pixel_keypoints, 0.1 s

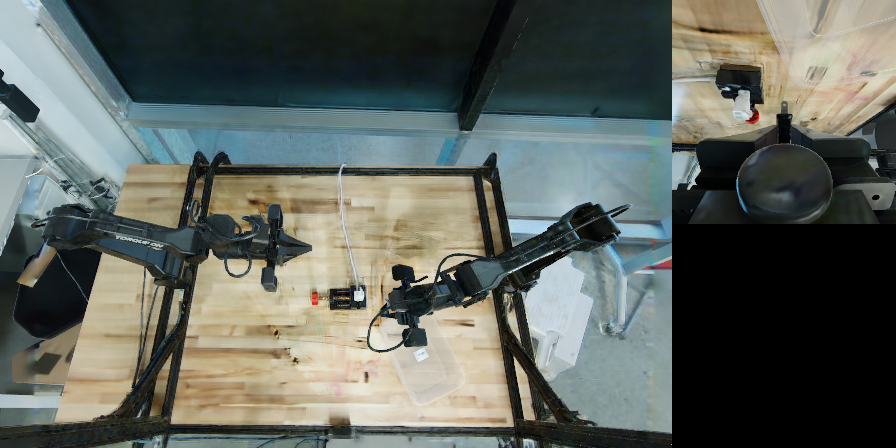R 122 214 920, -66 37 65, 9 90 -42, 13. Camera 1045, 0 -42 -91

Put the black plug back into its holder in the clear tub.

R601626494560639491561651496
